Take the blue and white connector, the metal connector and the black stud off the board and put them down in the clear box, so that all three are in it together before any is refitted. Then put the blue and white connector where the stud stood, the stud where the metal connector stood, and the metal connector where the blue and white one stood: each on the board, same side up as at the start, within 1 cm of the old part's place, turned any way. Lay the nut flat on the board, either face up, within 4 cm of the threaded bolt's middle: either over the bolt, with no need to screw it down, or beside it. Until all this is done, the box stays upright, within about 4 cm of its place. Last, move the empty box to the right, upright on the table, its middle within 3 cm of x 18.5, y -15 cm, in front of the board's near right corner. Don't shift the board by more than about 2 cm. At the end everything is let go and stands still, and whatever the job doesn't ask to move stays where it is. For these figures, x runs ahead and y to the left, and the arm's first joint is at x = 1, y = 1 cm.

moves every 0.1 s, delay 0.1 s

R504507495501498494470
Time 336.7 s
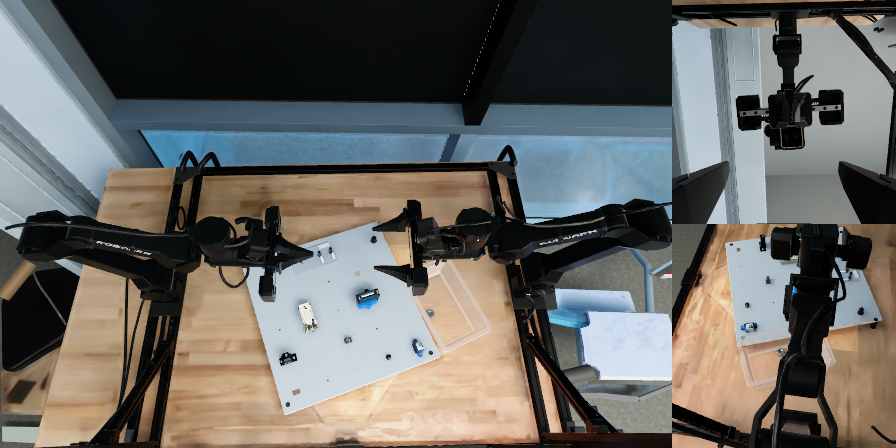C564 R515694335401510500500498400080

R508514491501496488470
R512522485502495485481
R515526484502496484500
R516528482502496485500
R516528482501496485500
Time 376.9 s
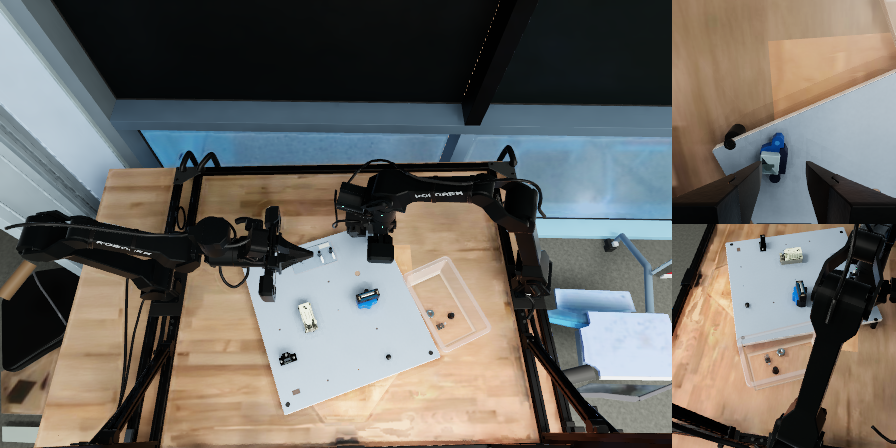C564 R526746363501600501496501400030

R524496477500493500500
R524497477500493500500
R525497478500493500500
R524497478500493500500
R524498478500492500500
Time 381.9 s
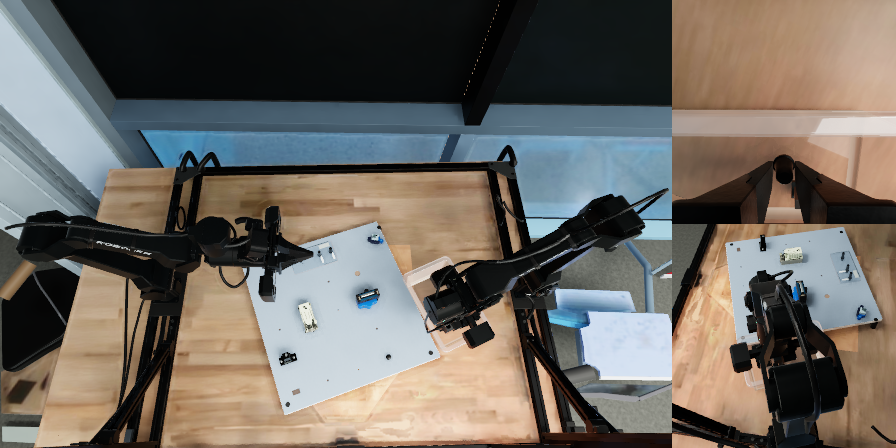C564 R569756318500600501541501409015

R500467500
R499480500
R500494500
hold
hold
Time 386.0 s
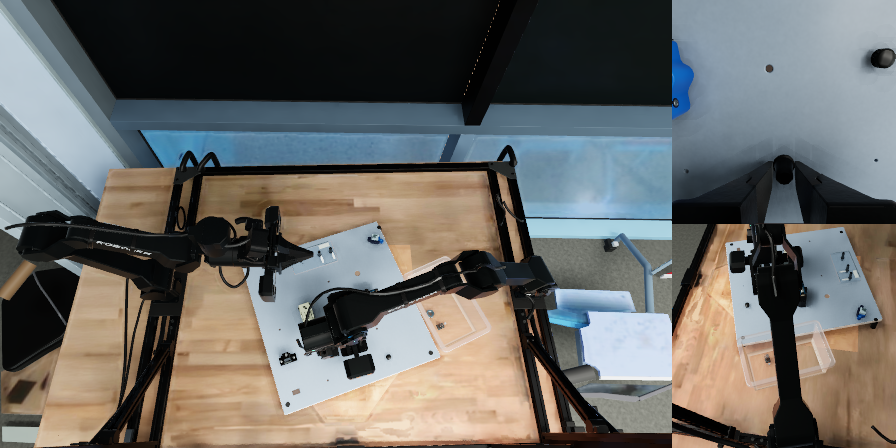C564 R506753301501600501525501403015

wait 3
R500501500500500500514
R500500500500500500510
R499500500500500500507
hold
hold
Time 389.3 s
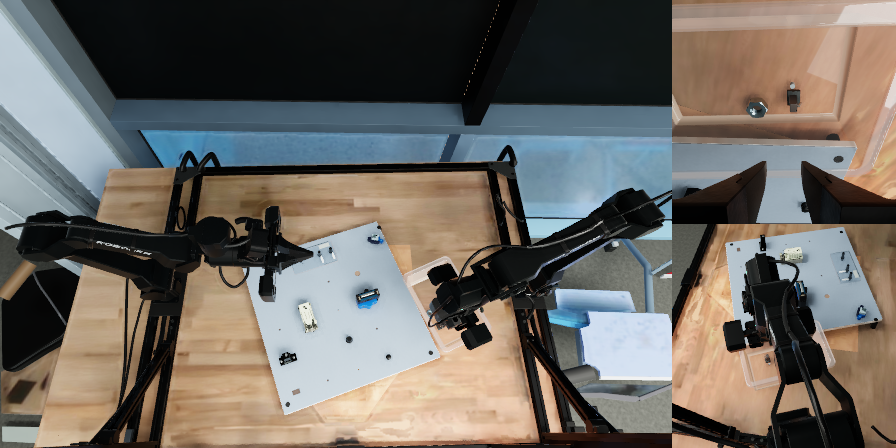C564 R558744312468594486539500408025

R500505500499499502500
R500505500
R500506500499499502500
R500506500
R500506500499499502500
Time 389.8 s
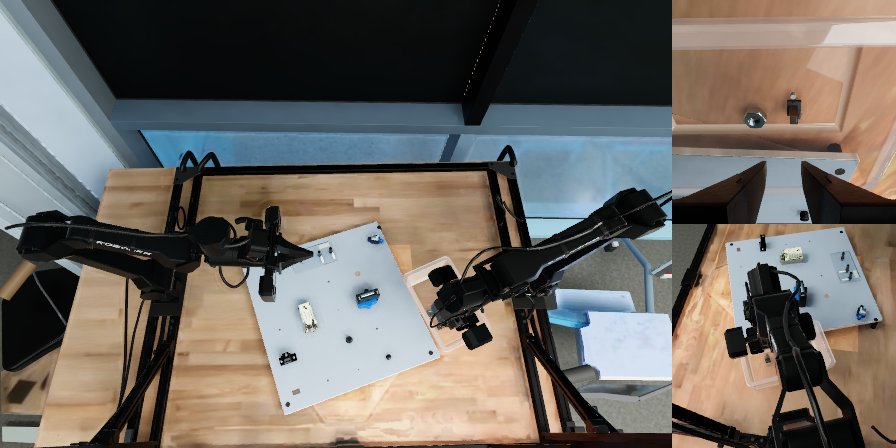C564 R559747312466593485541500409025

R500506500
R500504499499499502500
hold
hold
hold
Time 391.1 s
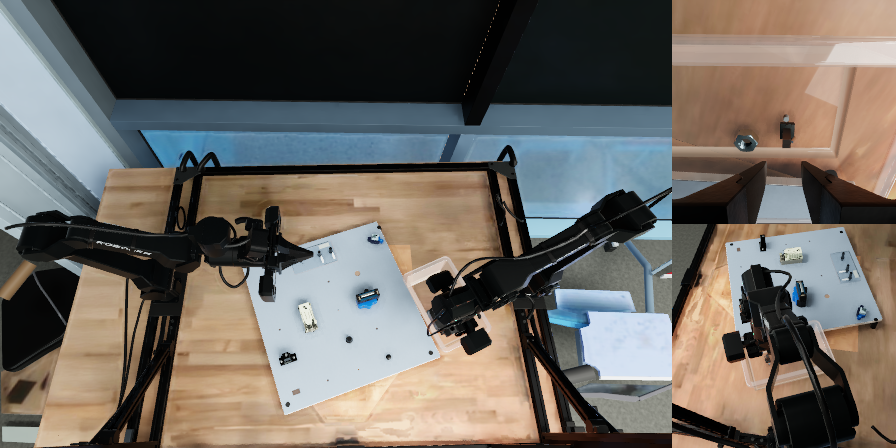C564 R561752311480597491542500409025

R504513499507500487500
R502514499504499492500
R500513500
R500510501
R500507500
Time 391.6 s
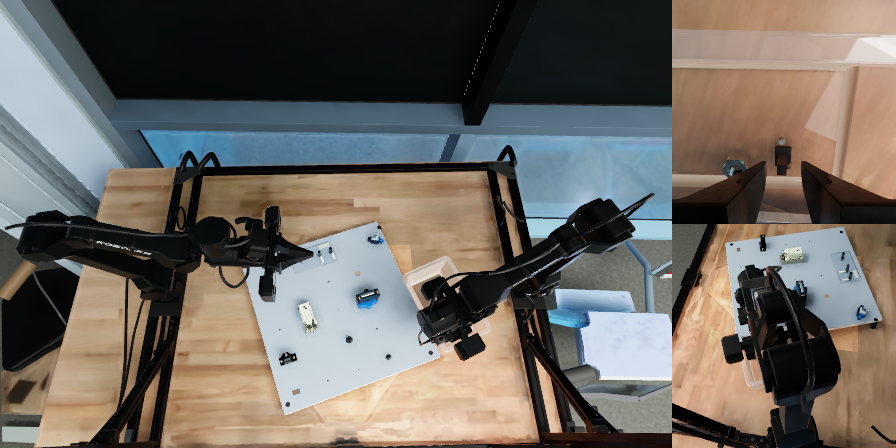C564 R562757311494600498543501410025

R501504500500500500475
R500502500500500500475
R500501501500500500487
R500500501500500500490
R501500500500500500490
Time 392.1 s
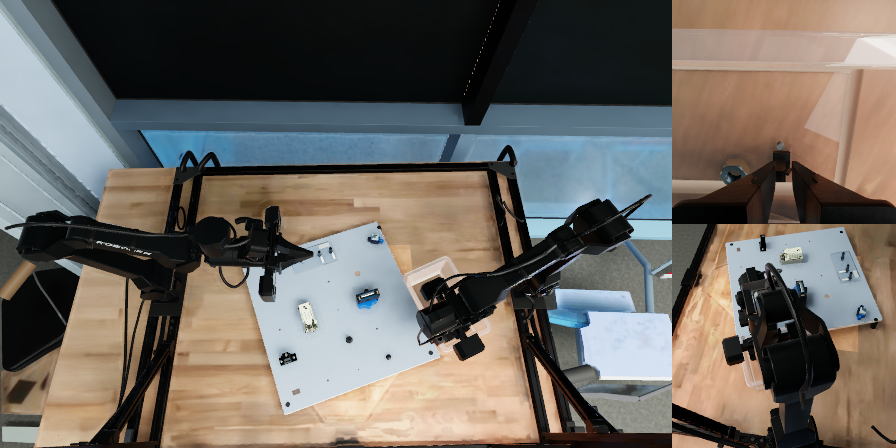C564 R562759311494600498543500410011

R501500500500500500490
R500495500
R500490500
R500479500
R500472500
R500468500
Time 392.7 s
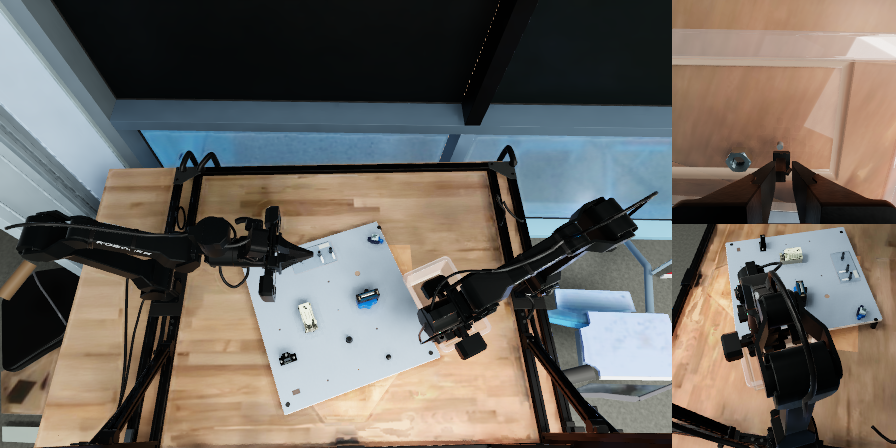C564 R562753311494600497543500410011

R500467500
R499480500
R500493500
hold
hold
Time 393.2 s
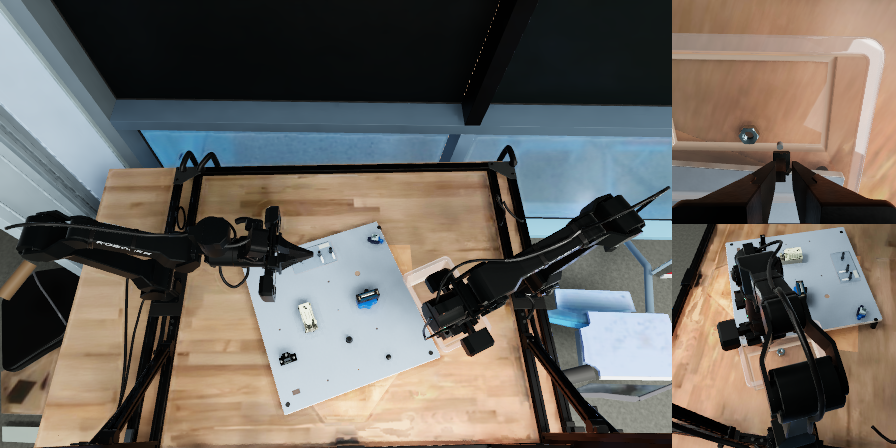C564 R562744311494600497543500410011

hold
R496495496
R492490492
R483488485
R478490481
R475492479
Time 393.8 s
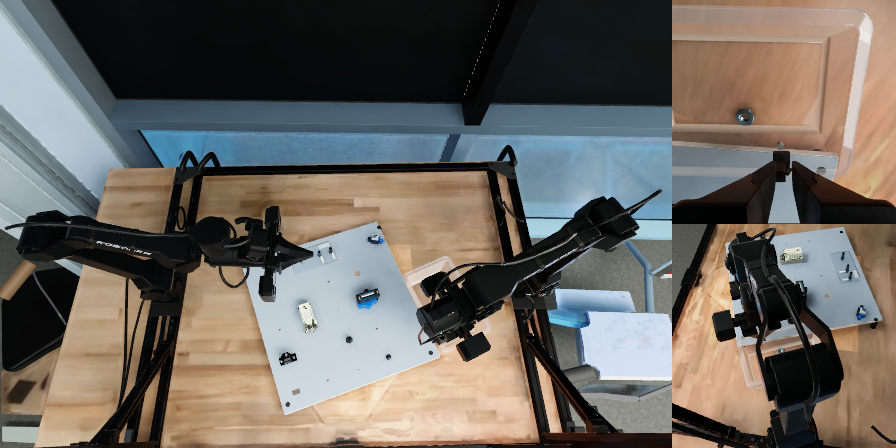C564 R558740307494600497543500410011

R475493478
R477504480
R481513484
R489512490
R494512495
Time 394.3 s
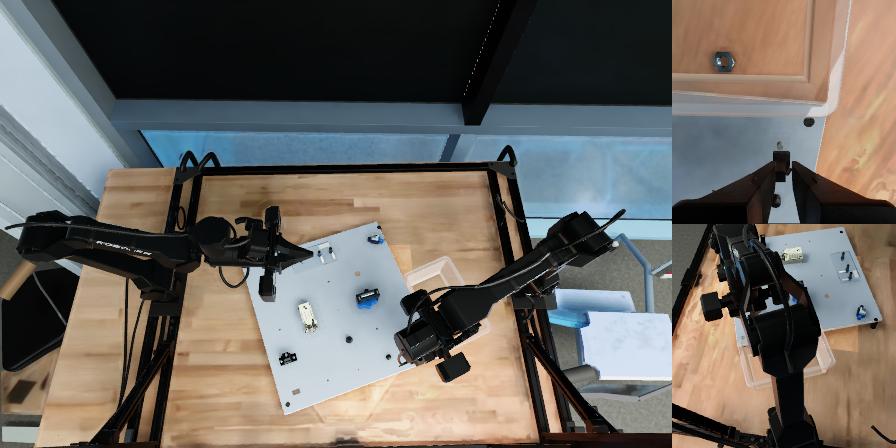C564 R547742298494600498543500410011

R497514498
R498514499
R499512499
R499509499
R499508499
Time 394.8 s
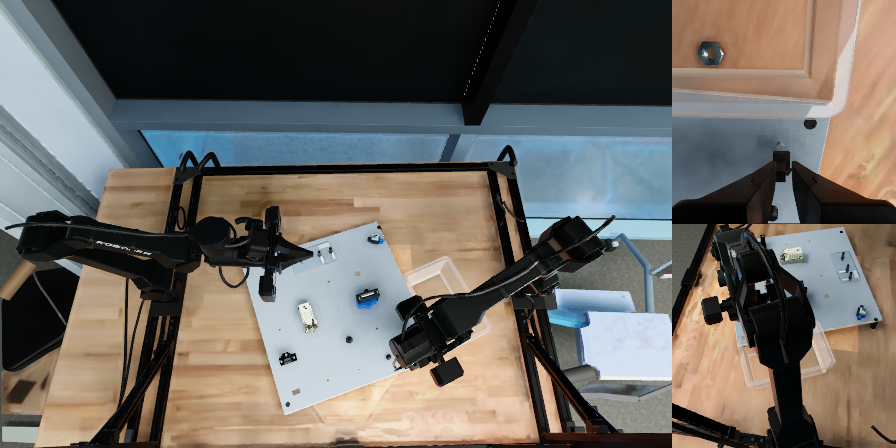C564 R546748297494600498543500410011

R500507500
R500506500
R500506500
R500506500
R501505500
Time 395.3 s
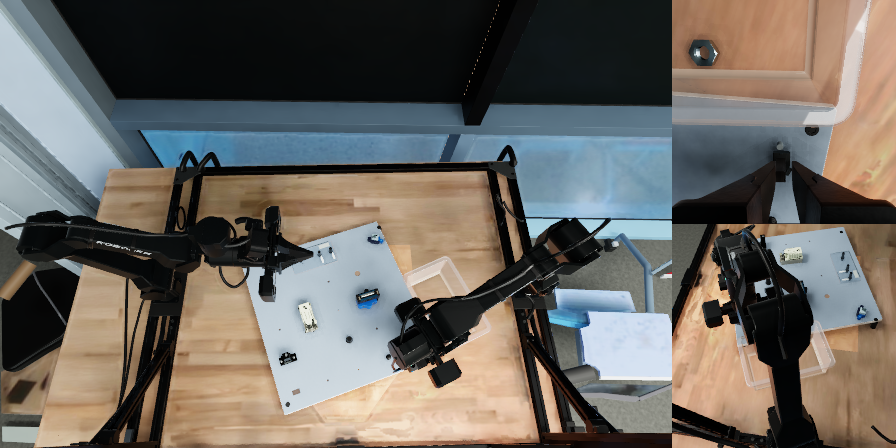C564 R546751296494600498543500410011

R501502500
hold
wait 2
R500501500500500500514
R500501500500500500510
R500500500500500500507
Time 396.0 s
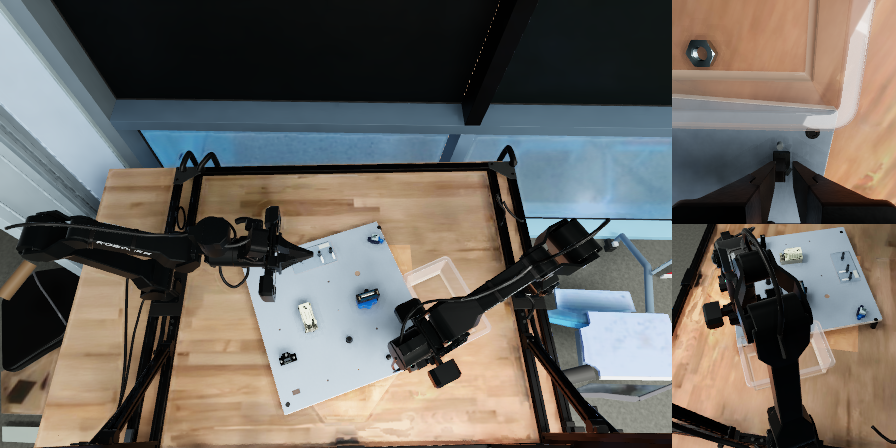C564 R546752296494600498543500410016

hold
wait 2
R500492501
R500484501
R502478508499500502500
R505478515498500505500
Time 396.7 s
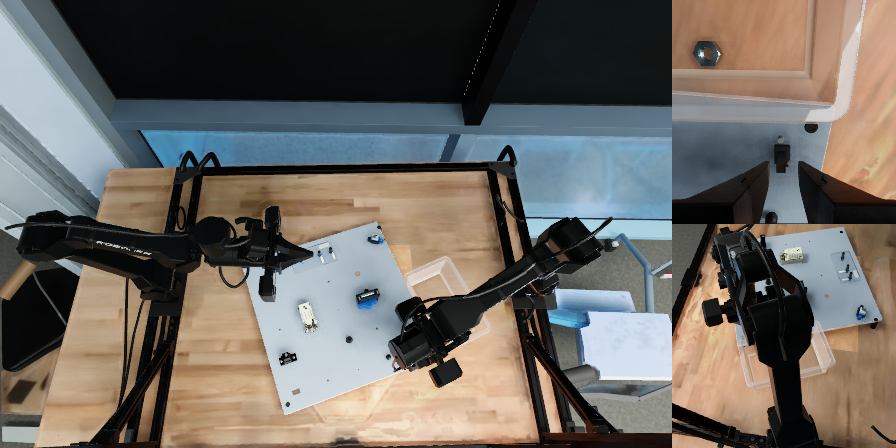C564 R546748297494600498543500410020

R509484523498500506512
R511490528498499505512
R511496530498499505507
R511499531498499505500
R511502531498499506500
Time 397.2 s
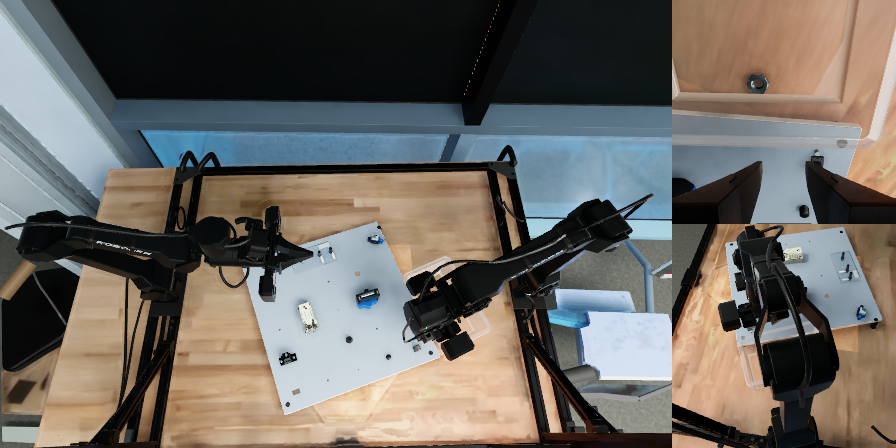C564 R550742308486599495543501410031

R510503529498499506500
R507502518499499503500
R505505513499500503500
R504508513498500503500
R505509514498500503500
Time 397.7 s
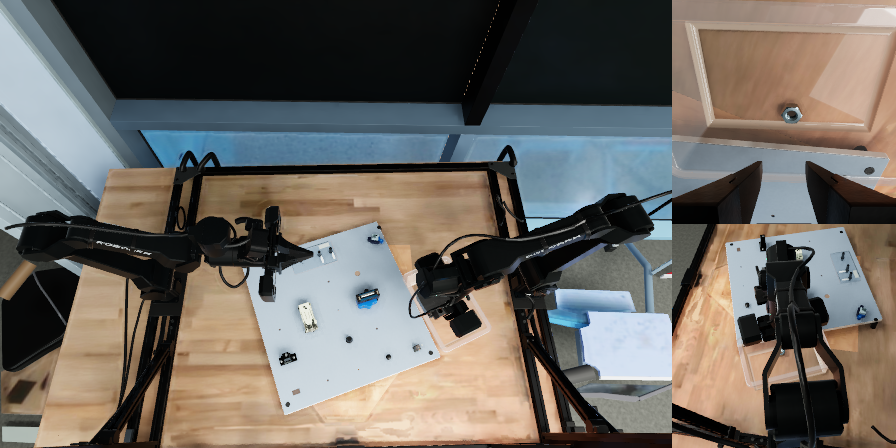C564 R554743320479597492544502410031

R503506510499499503500
R502504505
R501505503
R501506502499500502500
R500506502
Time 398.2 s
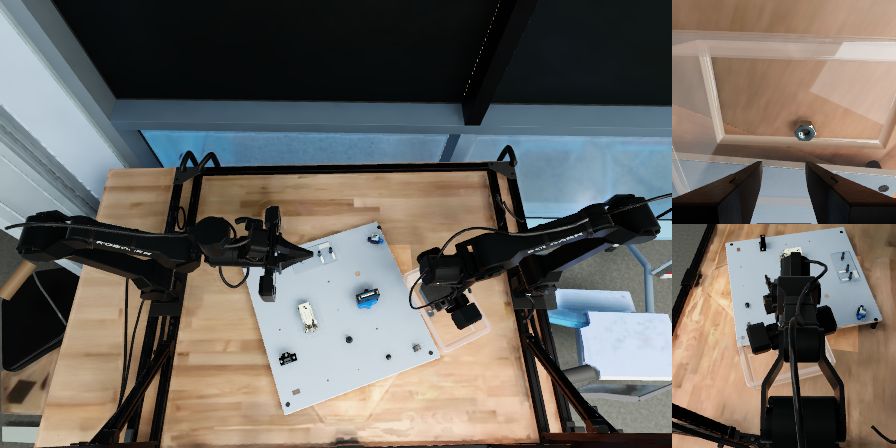C564 R556747324476597490544502410031

R500505501
R500505501500499502500
R501506502
R501505501499499501500
R500502501
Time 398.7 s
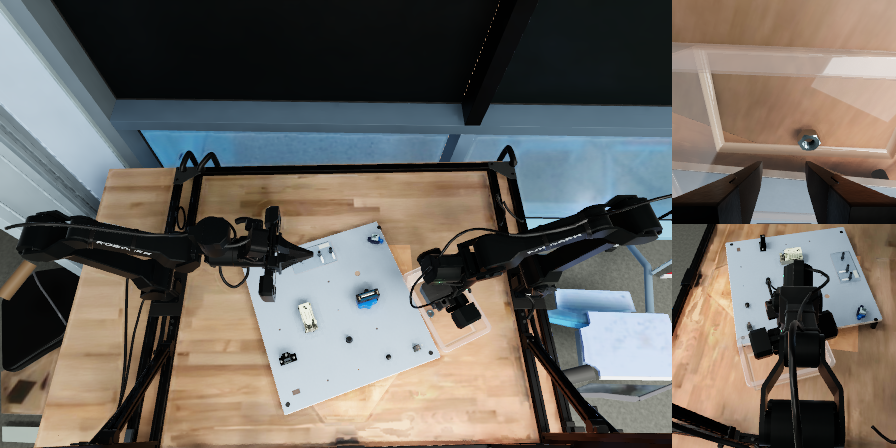C564 R556750325473596489544502410031

hold
hold
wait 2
R500504492501500497500
R501508486502500494500
R501514485502500493500
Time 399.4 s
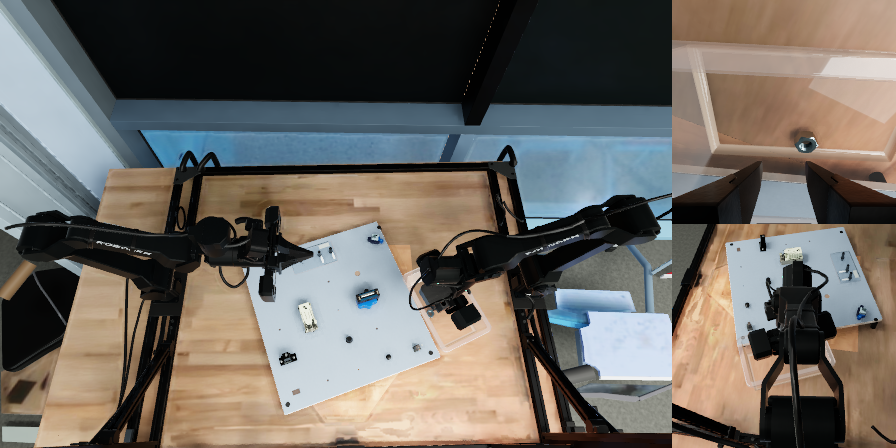C564 R556751323475596489546501411031

R500518488502501494500
R500517492501500497500
R499515497
R499511500
R501509500
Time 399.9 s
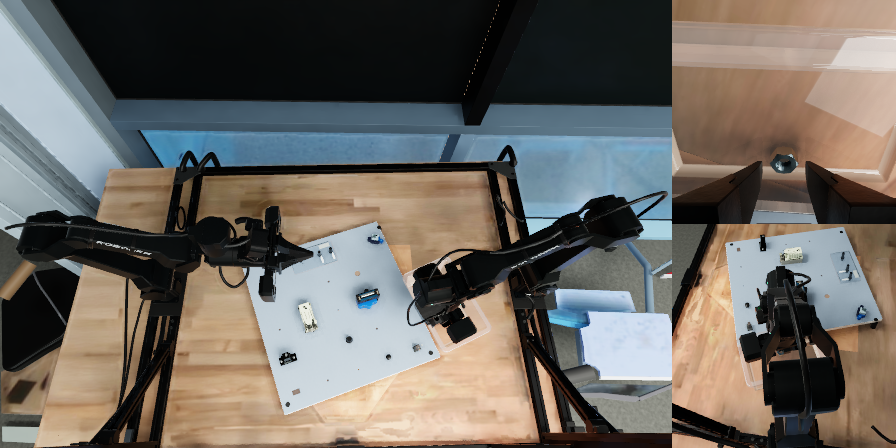C564 R556759319481598491545500411031

R501504500500500499477
R500501501500501500477
R499500501501500500486
R500500500500500500488
R499500499500500500488
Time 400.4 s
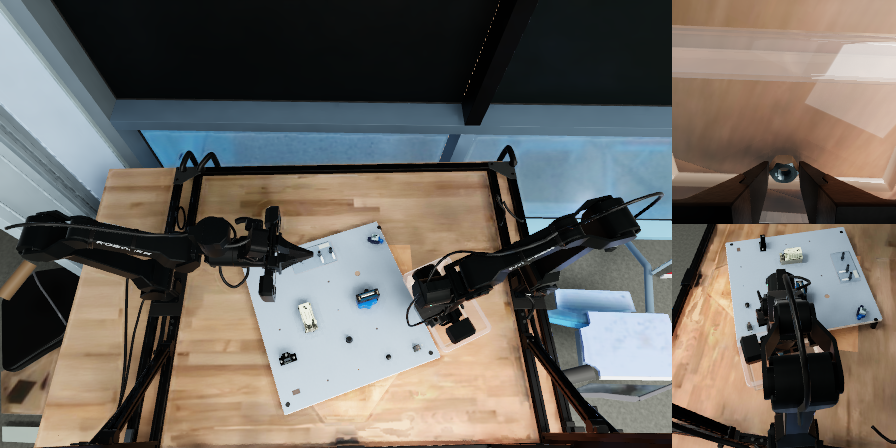C564 R557760319482598491545500411021

R500500500500500500488
R500495500
R499489500
R499478500
R500472500
R500468500
R500468500
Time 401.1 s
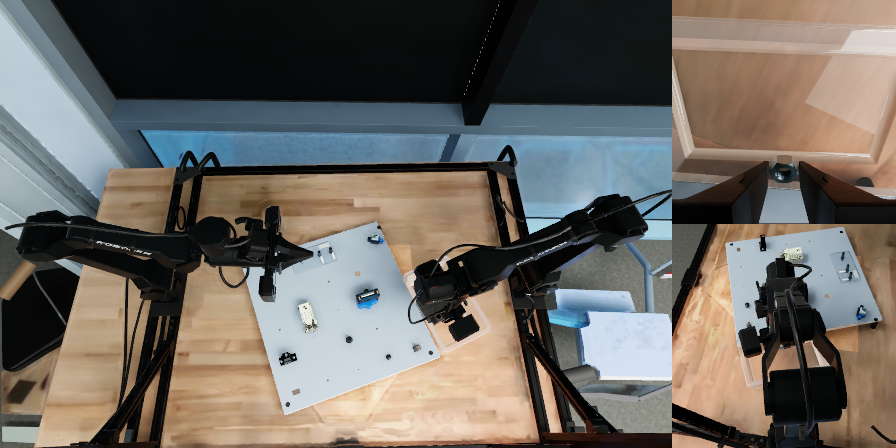C564 R557751319482598491545500411021

R500480500
R500493500
hold
hold
R498492498500499500490
R496484496500497500490
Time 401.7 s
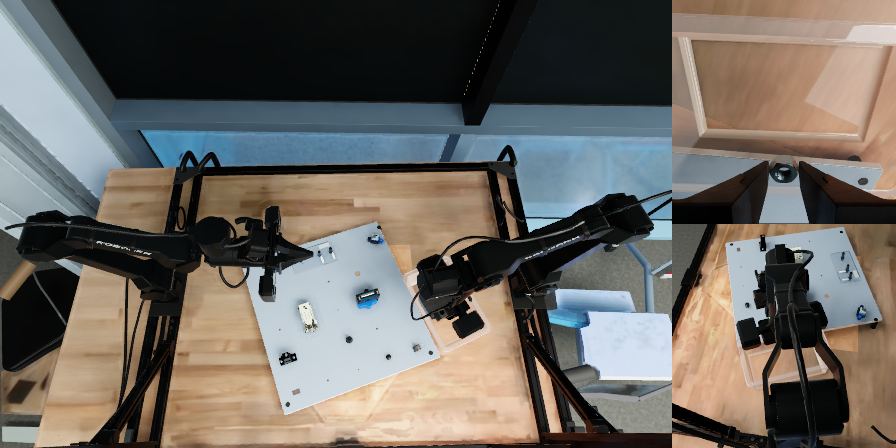C564 R556744319482598491545500411021

R488483488500495500490
R481488480500495500490
R477497475500495500490
R476503474500496500490
R476507475500496500490
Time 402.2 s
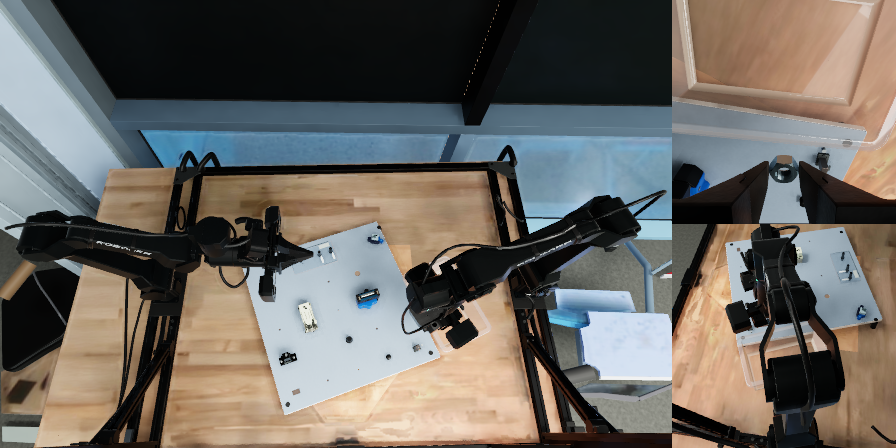C564 R549739311483598490552500415021

R475509475500496500490
R476510475500495501490
R479510478500496500490
R486507485
R489509490500499500490
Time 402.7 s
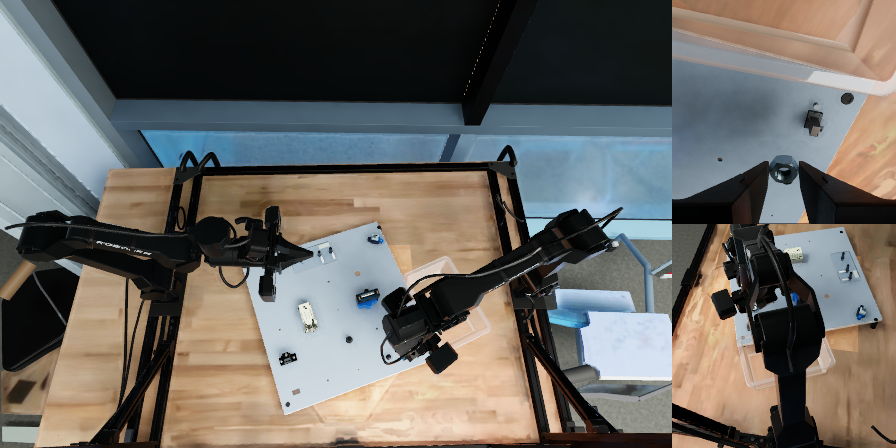C564 R537744299484598488558500419021

R491511492
R492512492
R494509494500499500490
R495506496
R497505497
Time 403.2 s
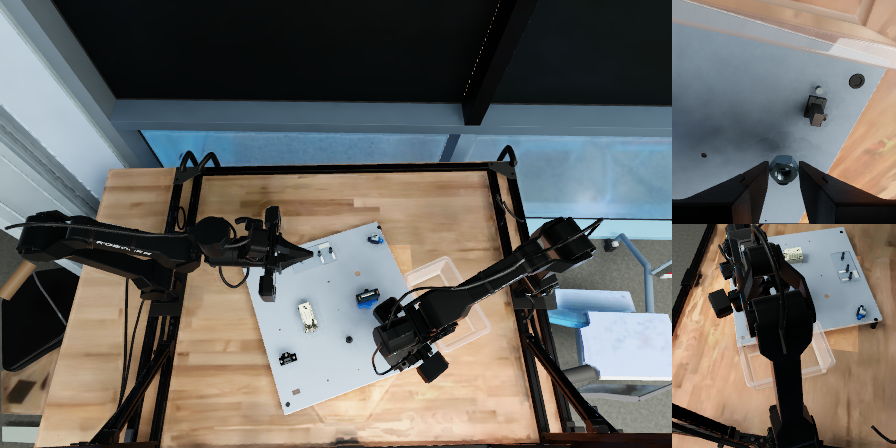C564 R534749296484598488559500420021

R499507499
R500507500
R500507500
R500507500
R500505500
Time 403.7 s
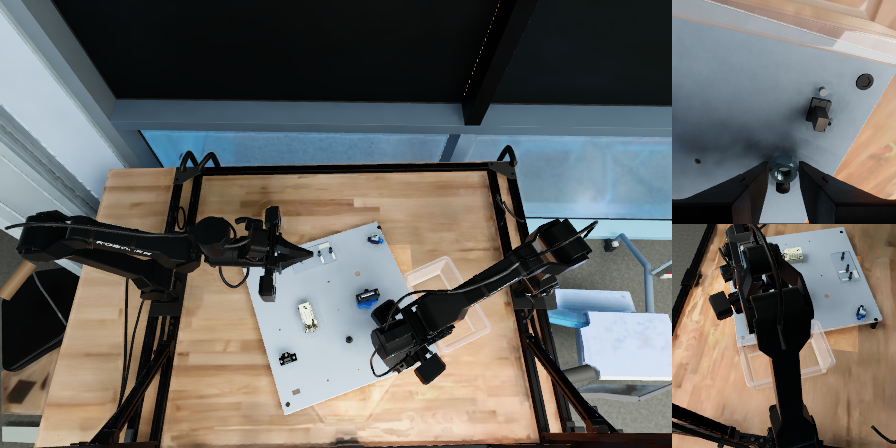C564 R533752295484598488560500420021

R500503500
hold
hold
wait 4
R500500500500500500514
R500500501500500500510
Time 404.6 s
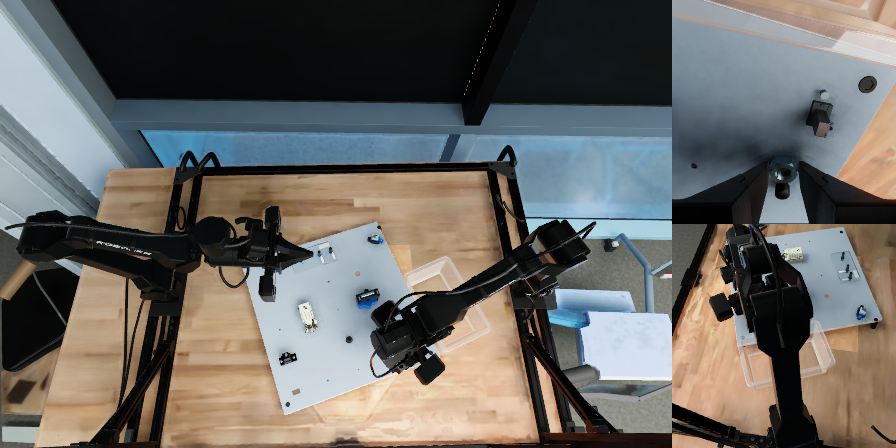C564 R533753295484598488560500420022

R500500500500500500507
hold
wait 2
R500491500
R501482500
R510477502501502499500
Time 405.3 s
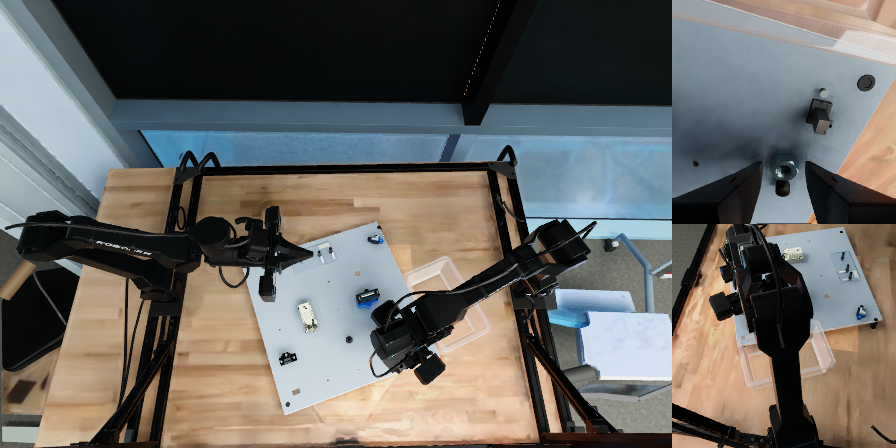C564 R533752295484598488560500420031

R519477503502504497500
R528484504502505496505
R532490505502505496505
R534496506503505495500
R535498506503505495500
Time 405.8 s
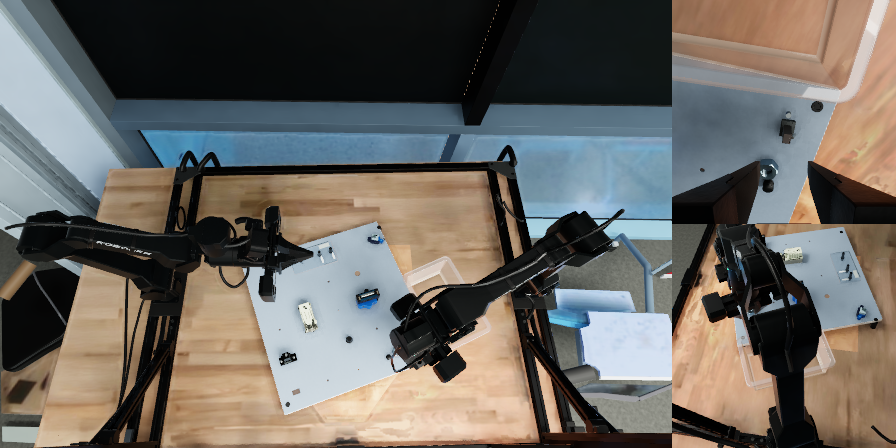C564 R543743296488599492555500416034

R536500506502505496500
R534501505502505496500
R522501503502503497500
R517500503502503498500
R518500503501503498500
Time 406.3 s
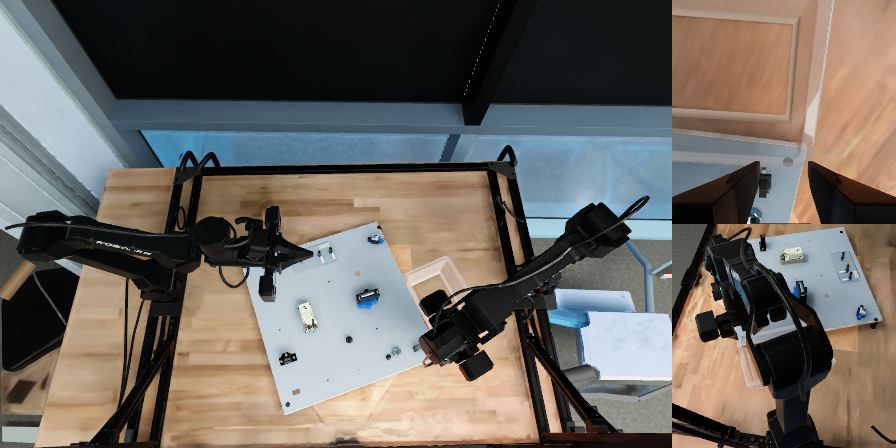C564 R559742299495600497548500412034

R518501503501503498500
R515501503501502498500
R508500501
R508500501500501498500
R507500501500502499500
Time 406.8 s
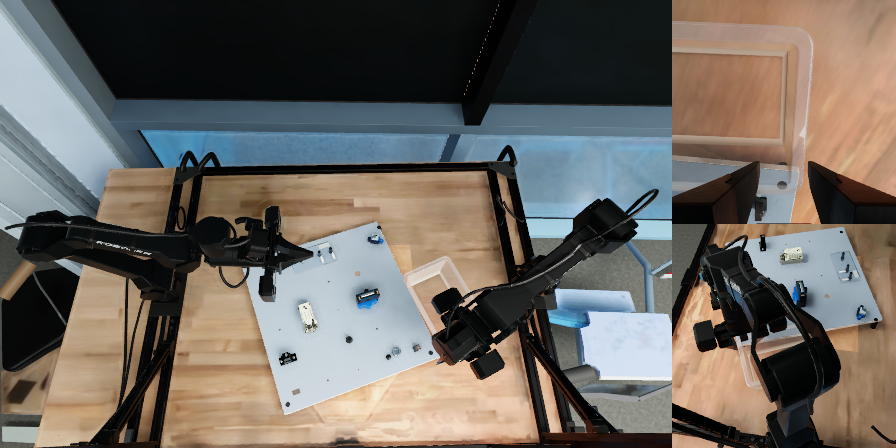C564 R566742300497600499545500411034

R508500502501502499500
R507500501501502499500
R506500502
R507500501501501499500
R506500501501501499500
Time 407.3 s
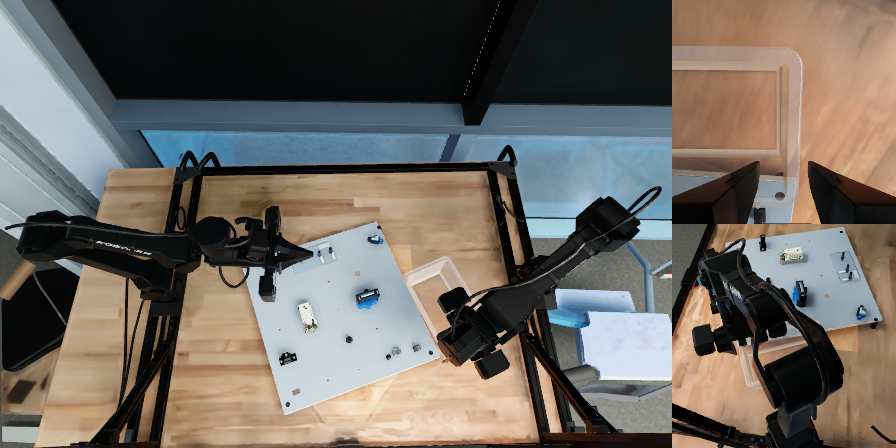C564 R569742300499600500542500409034

R504500501
hold
hold
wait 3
R506505500
R511509500
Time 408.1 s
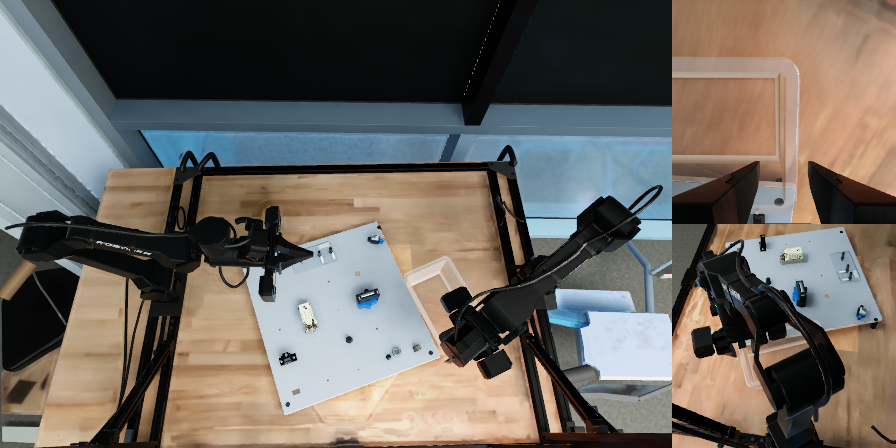C564 R571743301500600501542501409034

R509515500
R503517500
R500514500
R500510500
R500505500499501500465
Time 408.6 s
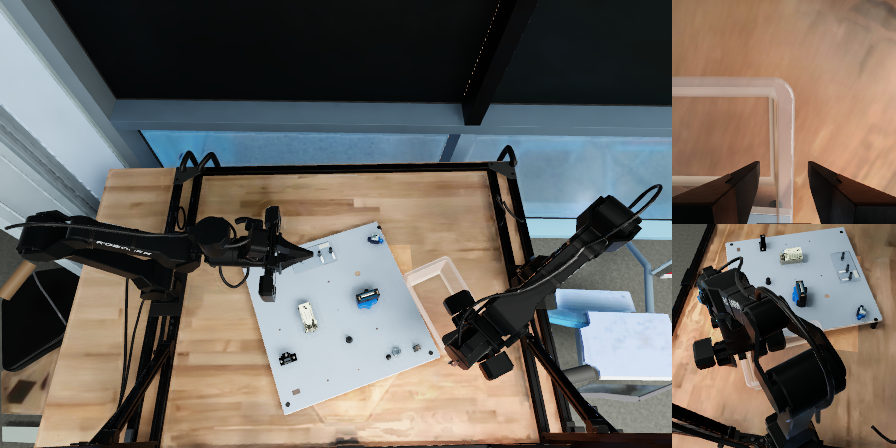C564 R574749301500600501542501409034

R500502500500501500465
R500500499500500499478
R500499499500500500488
R499499500500500500488
R500500500500500500488
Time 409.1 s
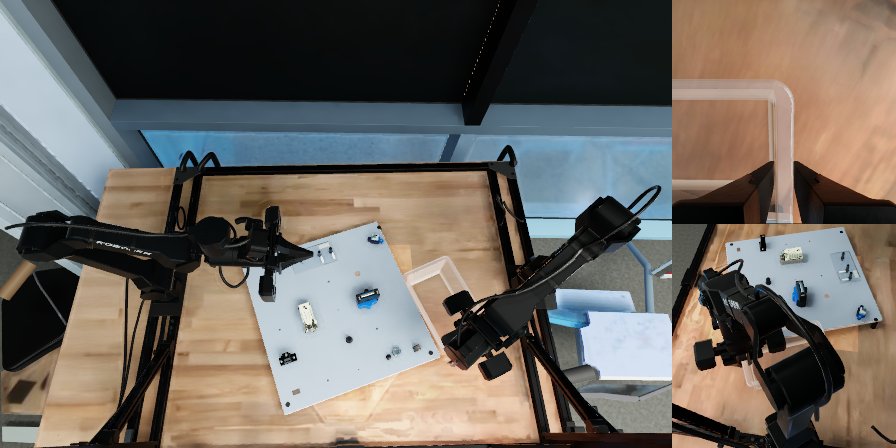C564 R574750301500600501541501409013

R499495499
R500491499
R500483500
R500478499
R499485500
R500495500
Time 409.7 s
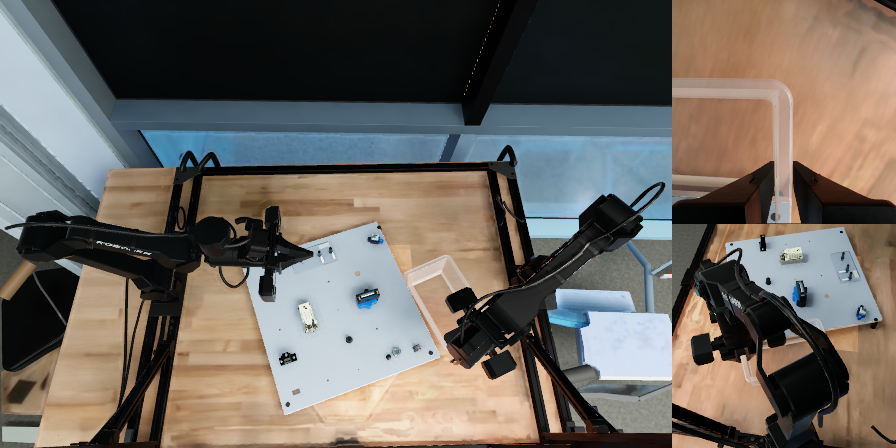C564 R574744301500600501541501409012

hold
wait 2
R500500508500503500490
R499500516500506500490
R500501526500508500490
R500501532500508500490
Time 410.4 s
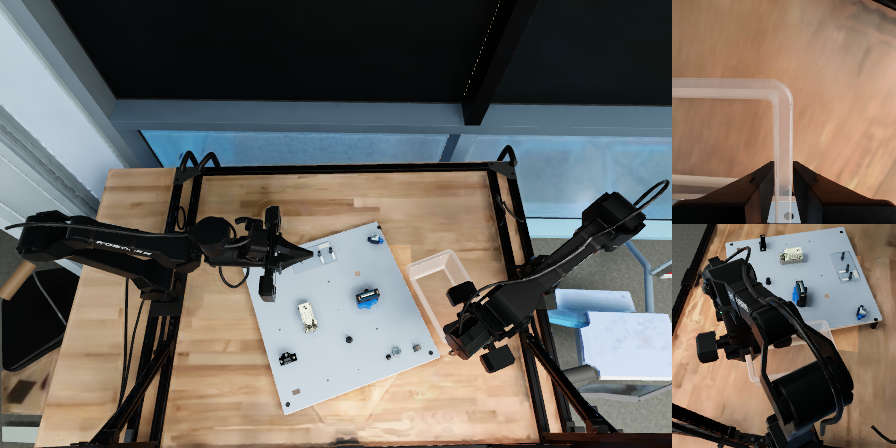C564 R574743305500600501536501407012

R500502534500508500490
R501502534500508500490
R501502534500507500490
R501501534500507500490
R500501534500507500490
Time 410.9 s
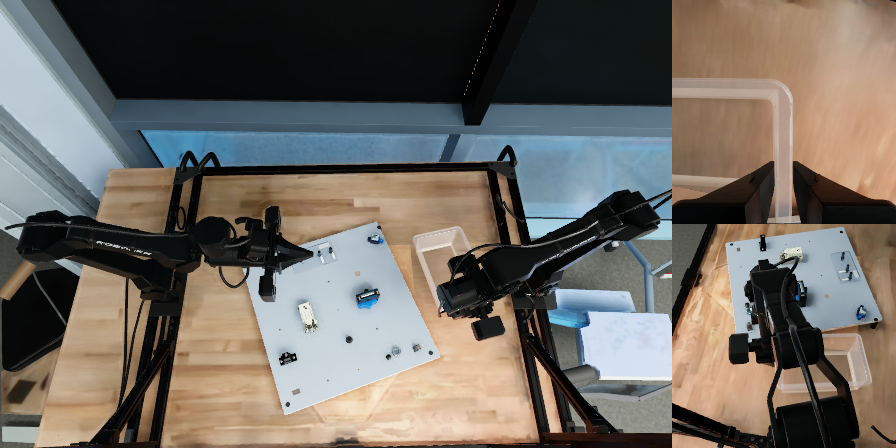C564 R574744320500600501524501403012

R500501534500508500490
R501501534500508500490
R500501535500508500490
R500501533500507500490
R501501529500506500490
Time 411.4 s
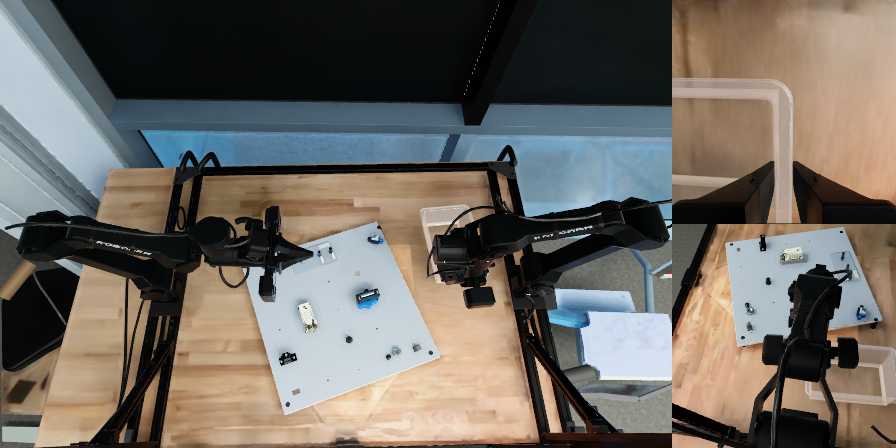C564 R575744339500600500509500400012

R500501521500505500490
R499503516500504500490
R499504514
R500504513500502500490
R500504511
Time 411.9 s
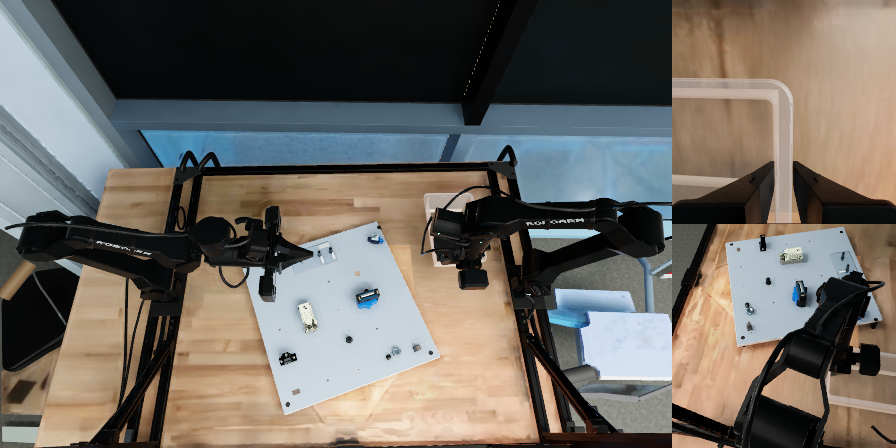C564 R575746348500600500502500400012

R500503508500502500490
R501504504
R500505501
R500507500
R501507500
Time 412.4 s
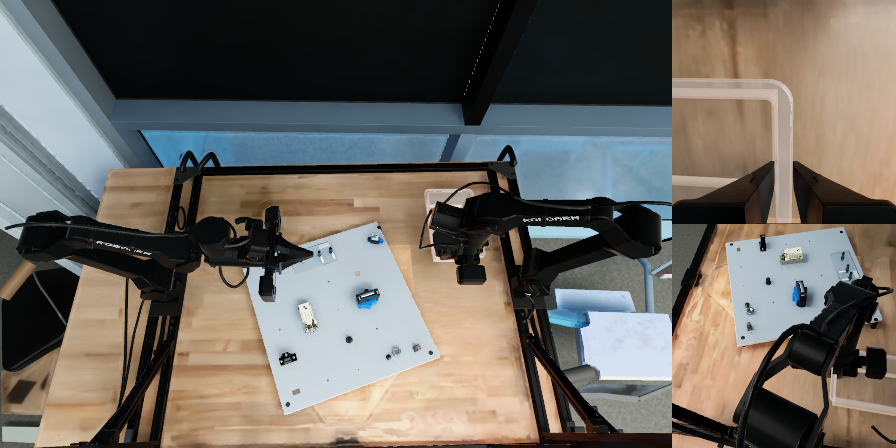C564 R575748351500600501501501400012

R501507500
R501505500
R501502500
hold
hold
